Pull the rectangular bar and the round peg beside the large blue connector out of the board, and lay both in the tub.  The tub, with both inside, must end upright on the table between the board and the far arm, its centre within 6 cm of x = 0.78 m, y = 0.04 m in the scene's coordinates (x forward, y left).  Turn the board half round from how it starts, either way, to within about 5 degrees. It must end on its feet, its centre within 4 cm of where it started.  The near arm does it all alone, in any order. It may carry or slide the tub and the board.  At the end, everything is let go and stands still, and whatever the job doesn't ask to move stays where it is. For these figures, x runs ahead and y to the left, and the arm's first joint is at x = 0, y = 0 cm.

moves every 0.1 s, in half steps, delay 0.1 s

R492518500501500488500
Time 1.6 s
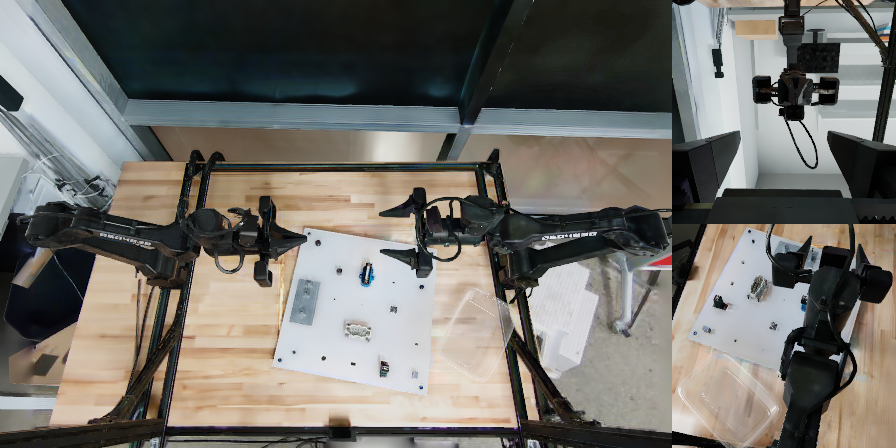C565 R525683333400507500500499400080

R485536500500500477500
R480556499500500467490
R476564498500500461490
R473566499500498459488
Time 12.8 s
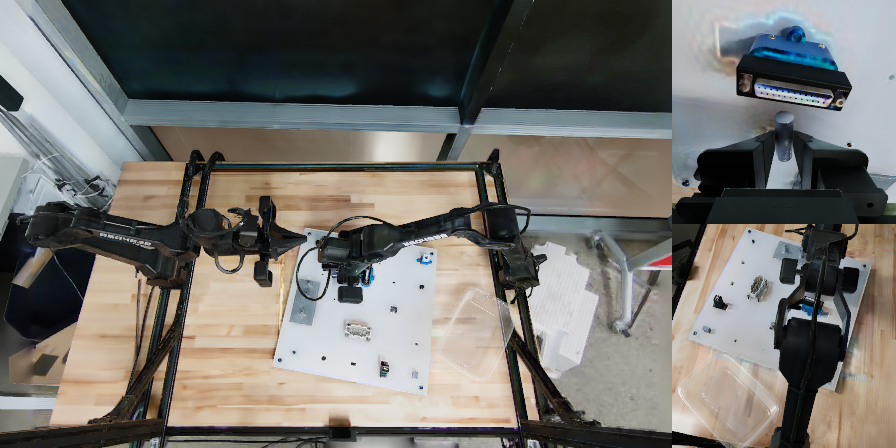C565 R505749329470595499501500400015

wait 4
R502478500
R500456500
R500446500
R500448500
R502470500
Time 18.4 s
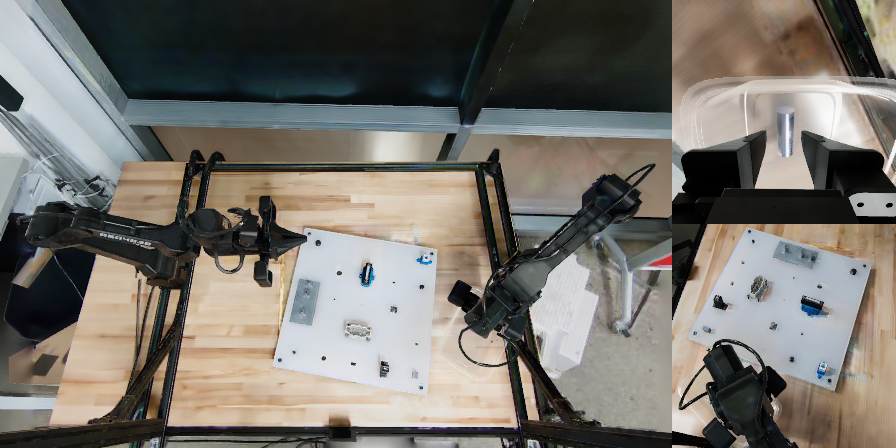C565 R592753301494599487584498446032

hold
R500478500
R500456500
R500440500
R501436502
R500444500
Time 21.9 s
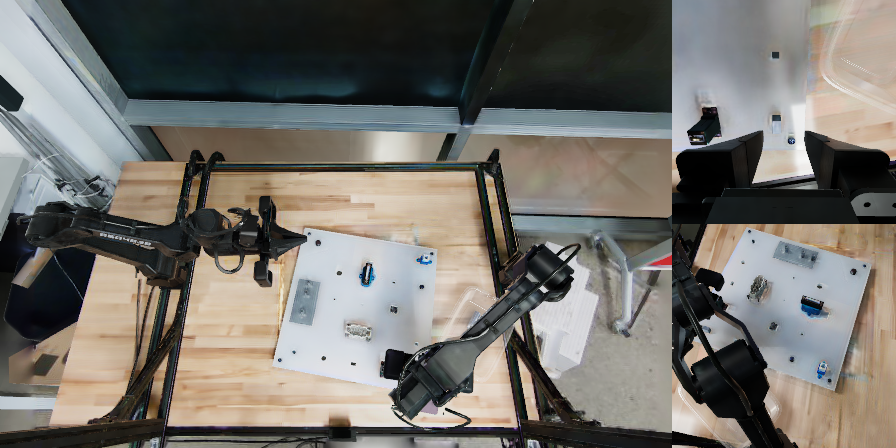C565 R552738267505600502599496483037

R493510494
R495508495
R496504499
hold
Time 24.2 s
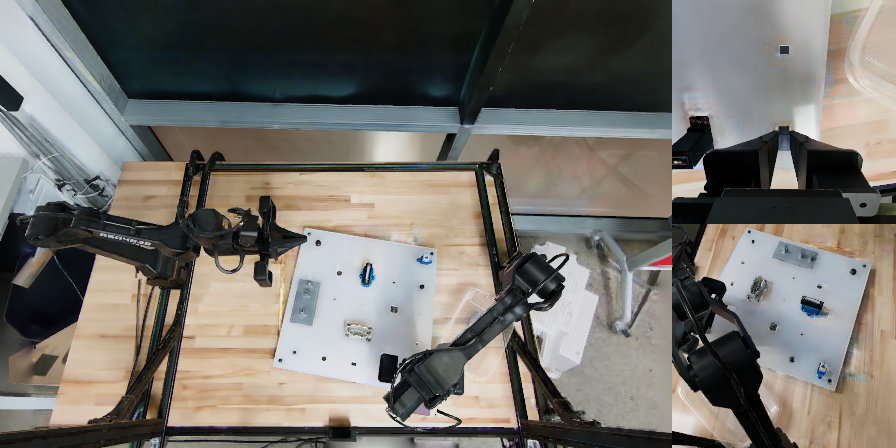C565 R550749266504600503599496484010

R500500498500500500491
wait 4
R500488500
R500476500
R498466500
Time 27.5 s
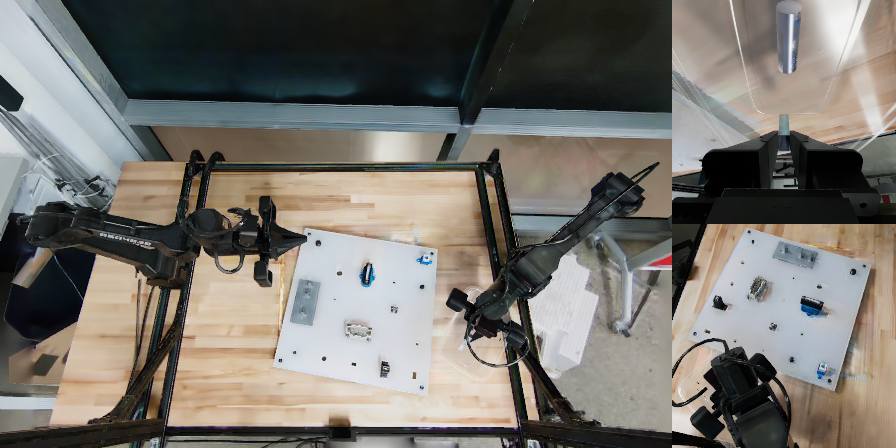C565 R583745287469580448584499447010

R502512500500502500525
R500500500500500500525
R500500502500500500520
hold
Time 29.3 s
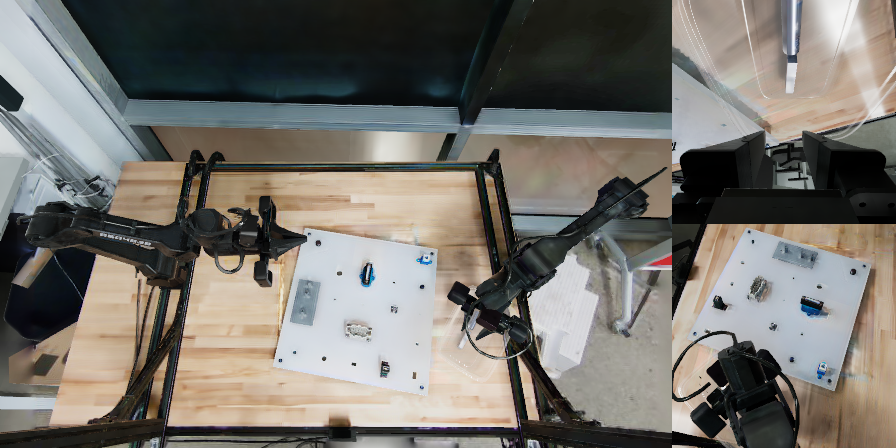C565 R582737290469578446583495445033

R496502532491500496500
R493502537491502496500
R490500539488500497500
R494500532490498498500
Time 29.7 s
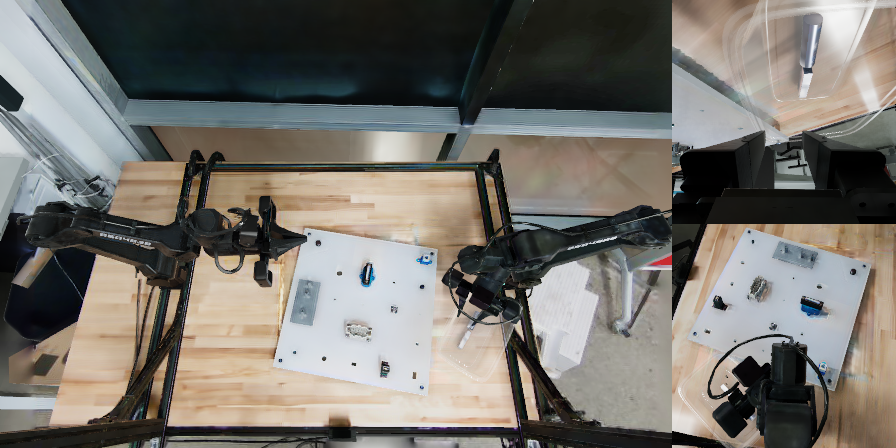C565 R581736298470573439583489445033

R495502521495500497500
R496502516497500497500
R496502516497500497500
R498500516
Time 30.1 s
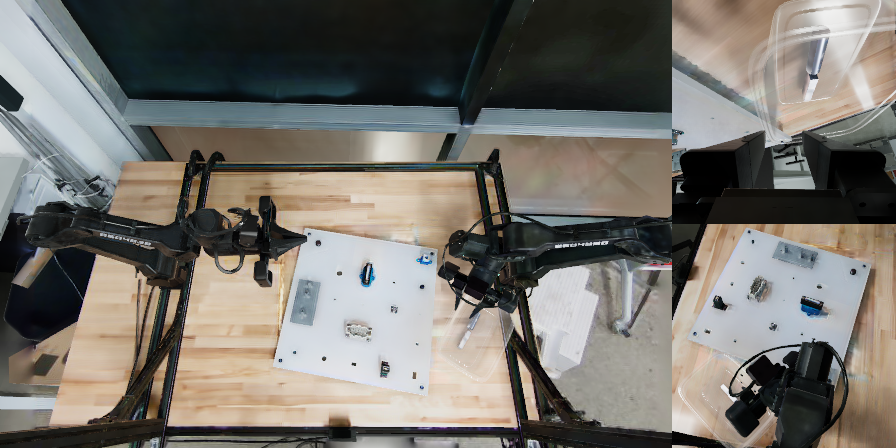C565 R580737302473572436583483446033

R499500514496500499500
R497500512
R497500512497502497500
R497500512
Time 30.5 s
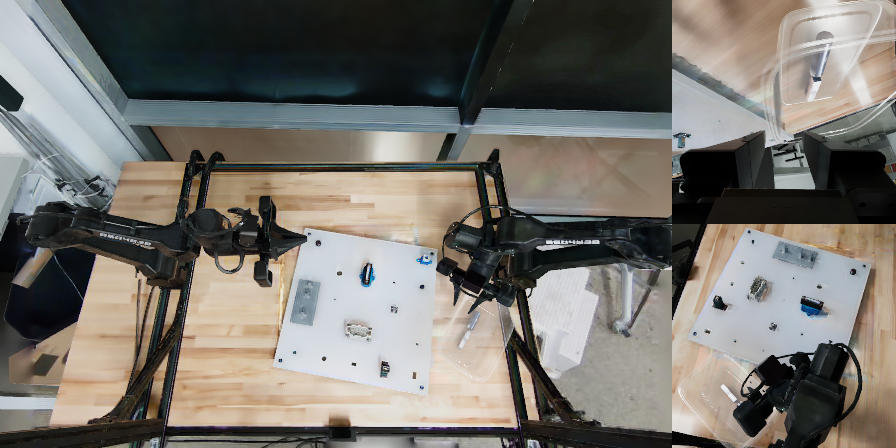C565 R580737304474570434583481447033

R498500508496500499500
hold
hold
hold
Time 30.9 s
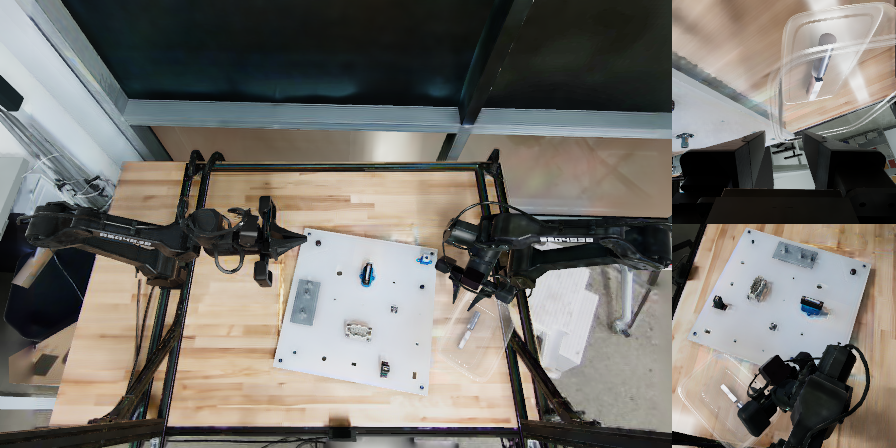C565 R579737306474569432583480447033

hold
R500516500
R500526502
R500530500
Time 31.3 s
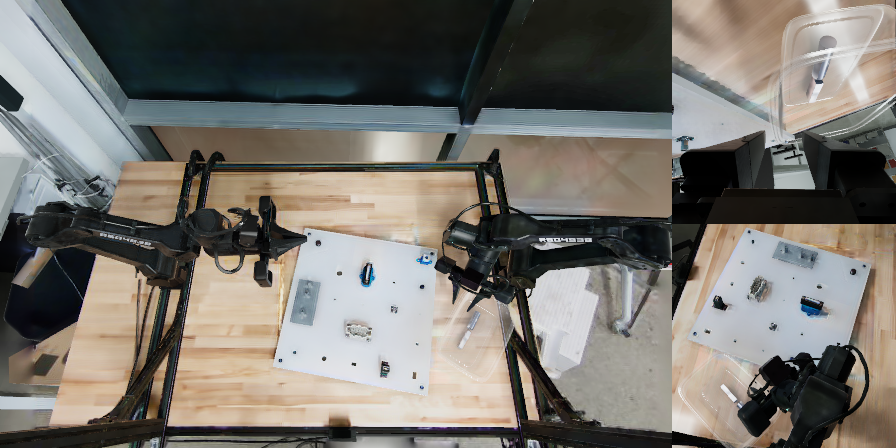C565 R579739305474569432582479447033

R500520500
R500516500
R500516500
R500514500
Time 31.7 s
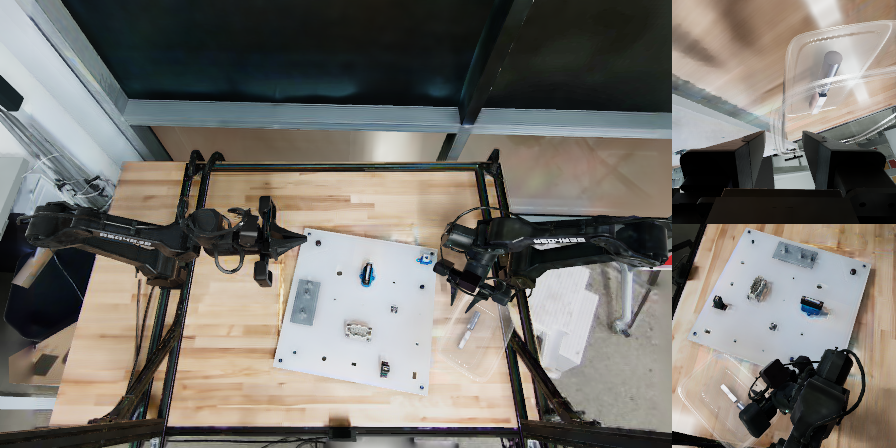C565 R580743305474569432582479447033

R500512500
R502512500
R500514500
R500510500
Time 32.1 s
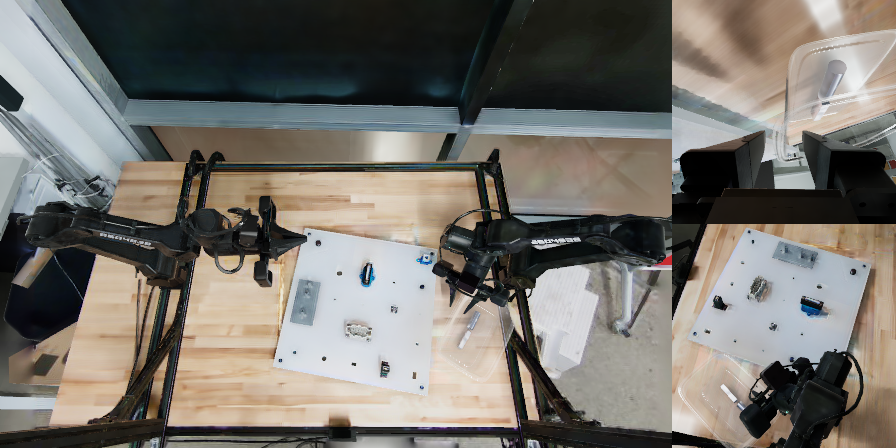C565 R580745305474569432582479447033

R500506500500500500467
R502502500500500500466
R502500500500500500479
R502500500500500498490
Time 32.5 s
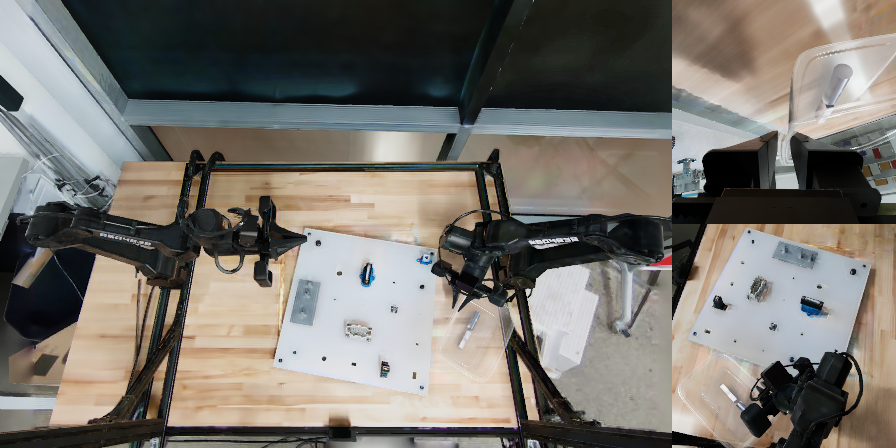C565 R579746306473569432582480447010

R502502499500500498490
R500502500500500500491
hold
hold
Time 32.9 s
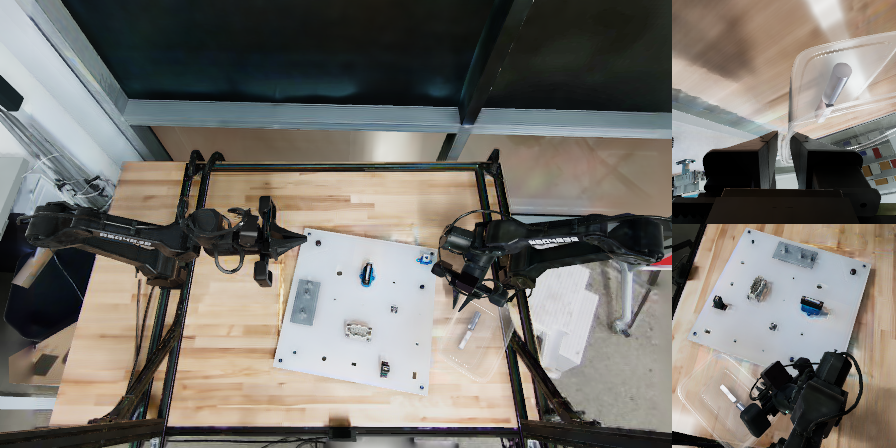C565 R579746306474569432582479447010

hold
hold
R500480498494502490491
R500458498487504478491
R490442499482512475491
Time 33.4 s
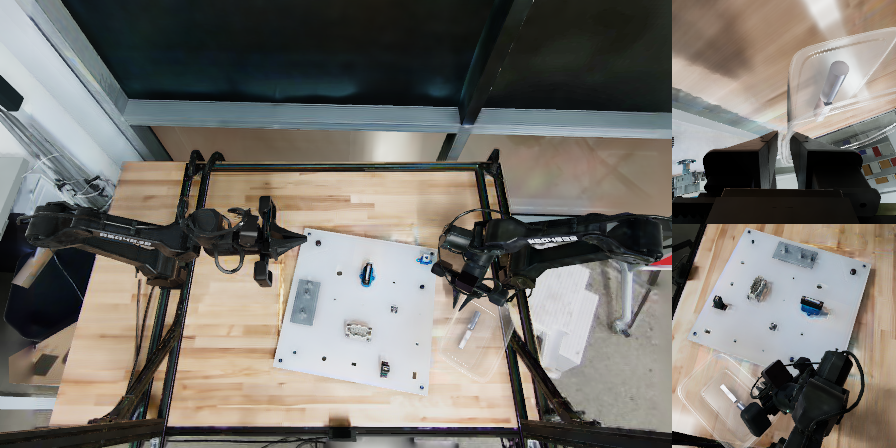C565 R579744306476569431581474447009

R484436500477518478492
R477440500478526482493
R473444499479530484494
R473450499479534484494
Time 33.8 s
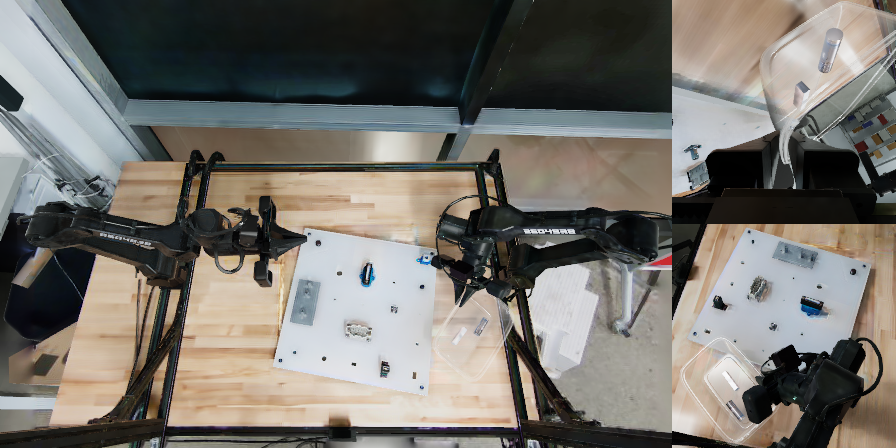C565 R577733306477562425567455442006

R473450501481536487494
R473450501480534489494
R473450501482534489494
R477460500485528492494
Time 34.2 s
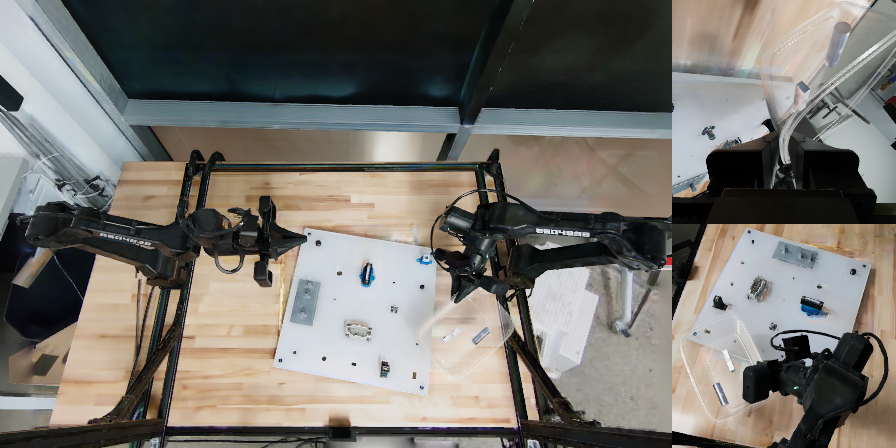C565 R571724306464556425547441434006

R482468499487522493494
R492482500493512496494
R496490501
R498494500
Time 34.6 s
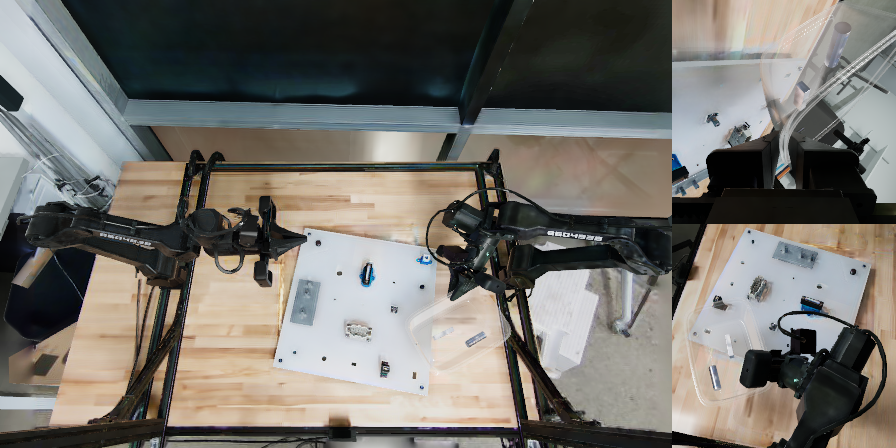C565 R568720306457553427534435432006

R498494500
hold
hold
hold
hold
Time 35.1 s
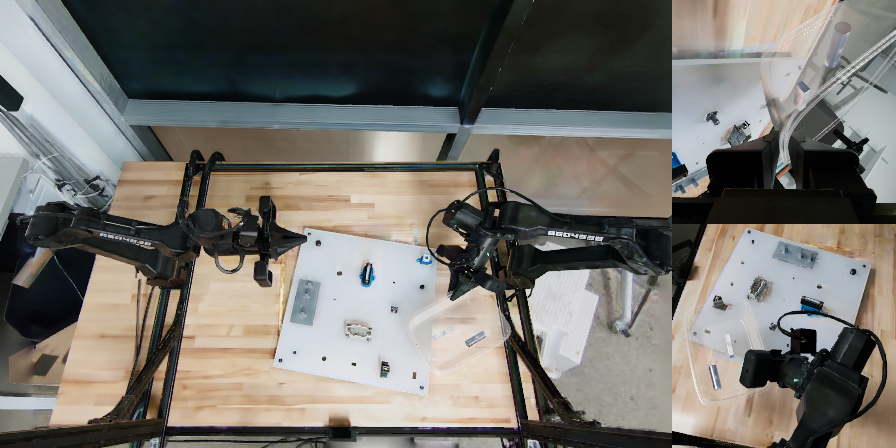C565 R568719306457553427535435432006

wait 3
R477500502501510502494
R454496503501520504494
R433494504501528504494
R427496504501532504494
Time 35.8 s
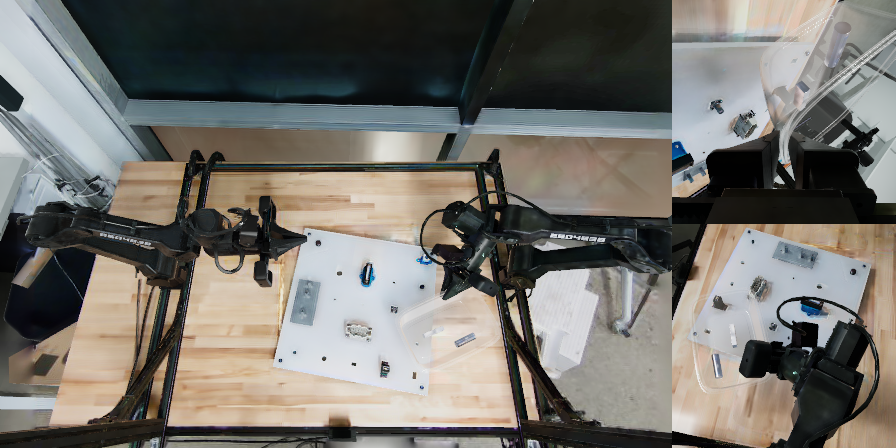C565 R562719306449552432530436429006

R441498506501526504494
R441498506501526504494
R433496506501528504494
R439494503501526504494
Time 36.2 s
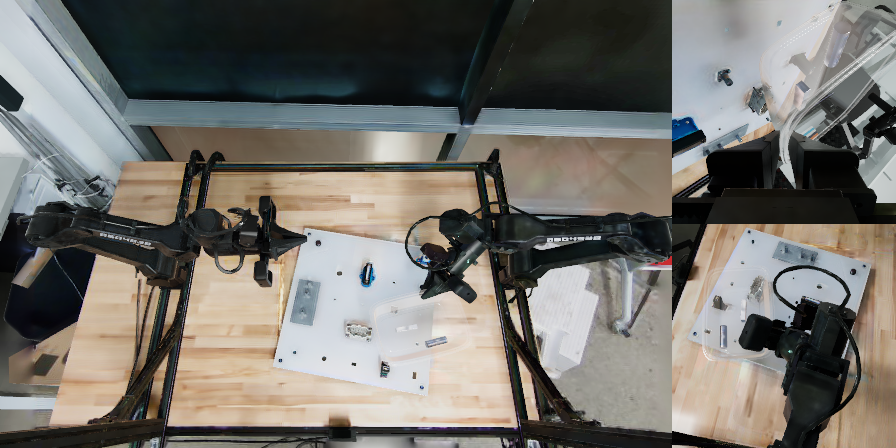C565 R550718307436551443518438423006

R438494507501528504494
R433494506503530505494
R439494505501526504494
R438496507501526504494
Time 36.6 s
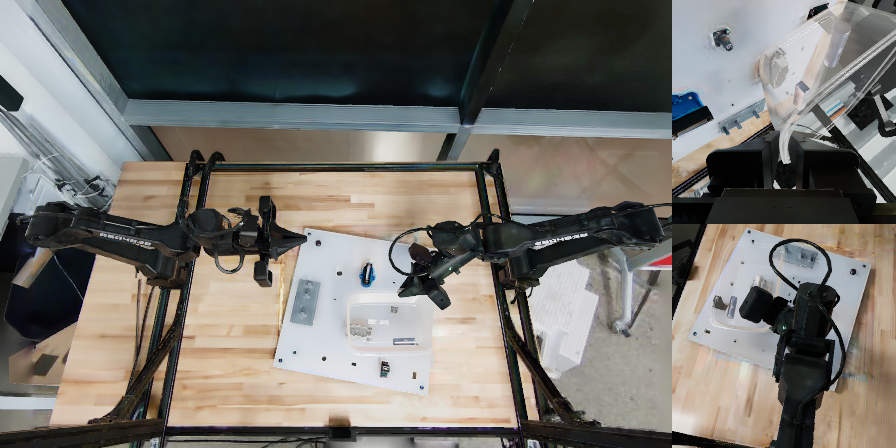C565 R537718308424550458504440420006

R432496508501528504494
R439494505501526504494
R438494507500528506494
R433494506500530506494
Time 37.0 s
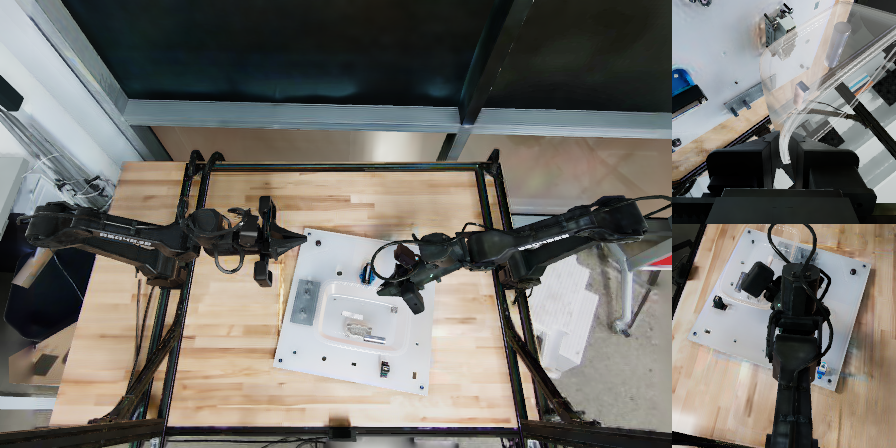C565 R525717309417549473492441419006

R438494507503528505494
R436494507501526504494
R432498508503526505494
R426498506502526507494
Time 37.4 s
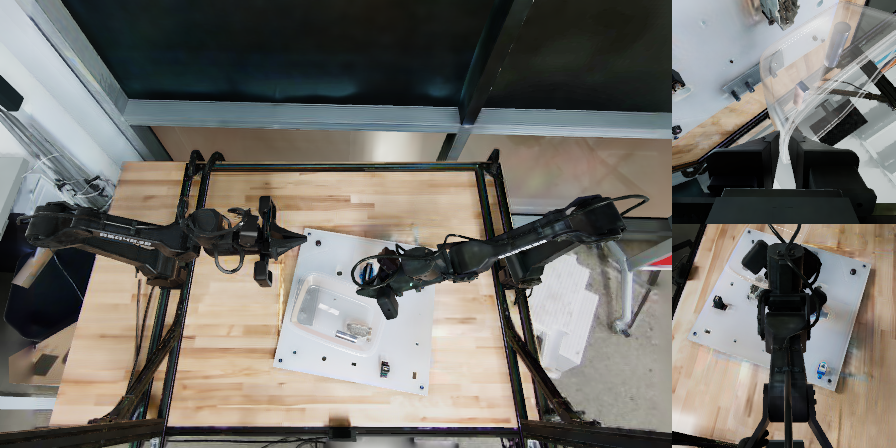C565 R512717310412546489480443421006

R426498506502522507494
R426504506505518505494
R426506506505516505494
R450502504503510503494
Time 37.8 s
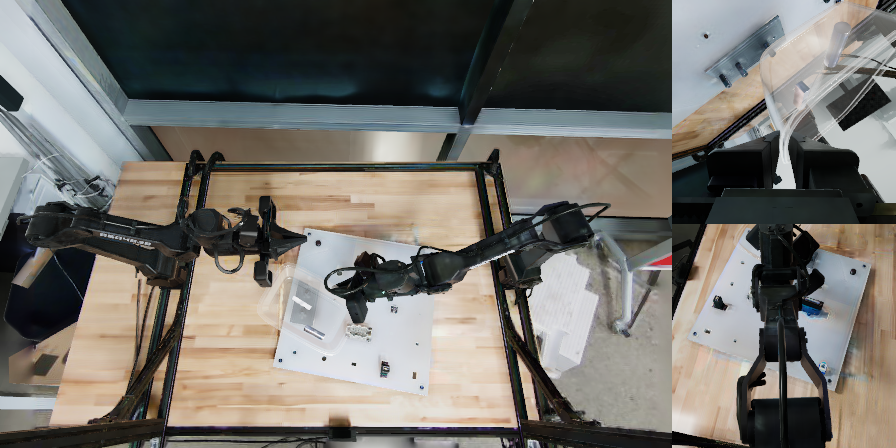C565 R498718311410543503471444422006

R450502504503510503494
R437506505505512503494
R424506506507512506494
R449504506505508505494
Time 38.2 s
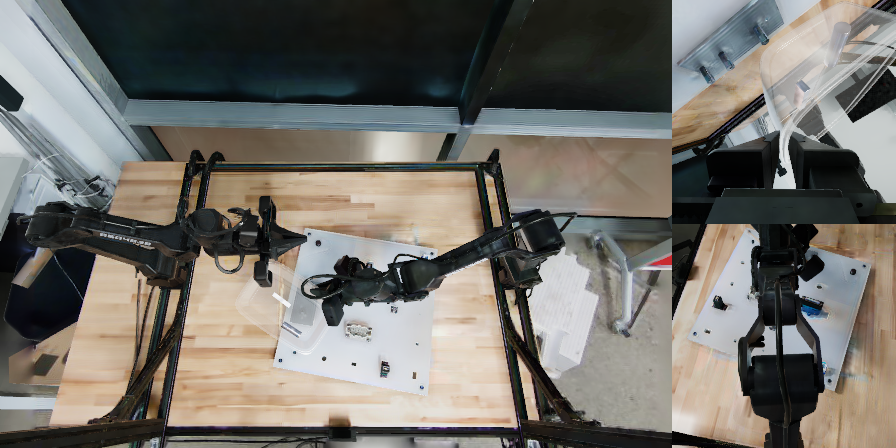C565 R486720312409541511466446423006

R450502504505508505494
R437506505505512503494
R424506506505514505494
R451504506503508503494
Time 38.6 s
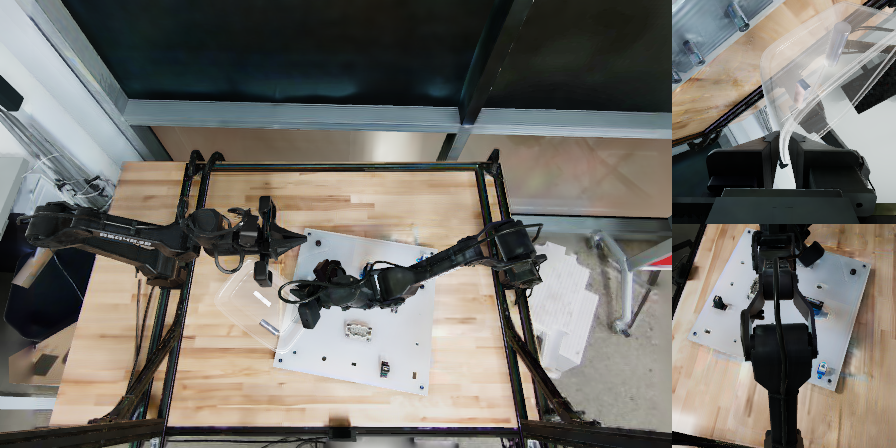C565 R474721312409537518463448423006

R451508506506508501494
R439514505511510499494
R431516505511512499494
R440530508517514490494
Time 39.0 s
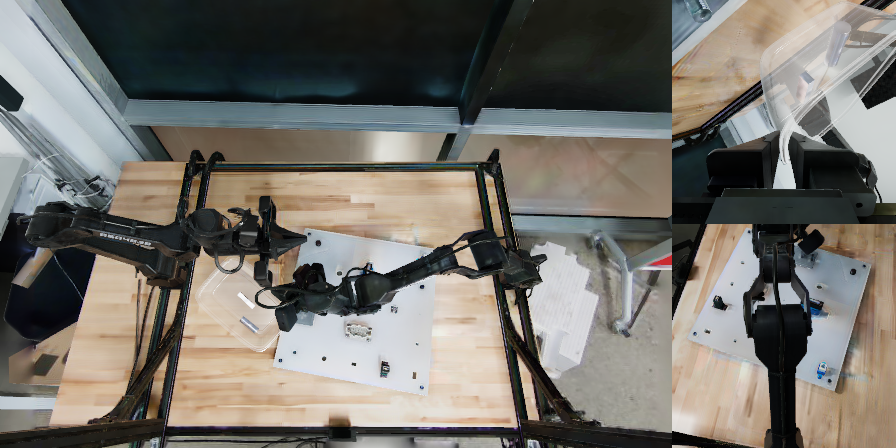C565 R462724313410536525459452423006

R446544511523514481494
R467536508518510484494
R477534509519508482494
R477542511524508479494
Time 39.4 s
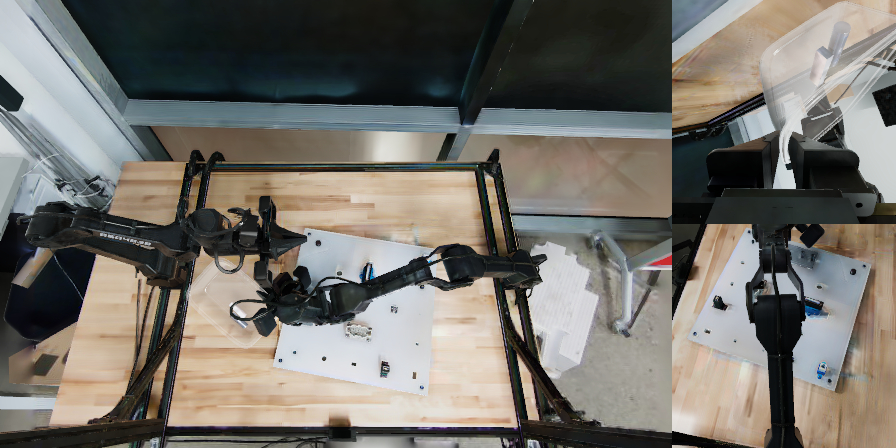C565 R453732314416541536449467420006

R479546517527504476494
R487550526529500474494
R496548524522498479494
R501548519519496482493
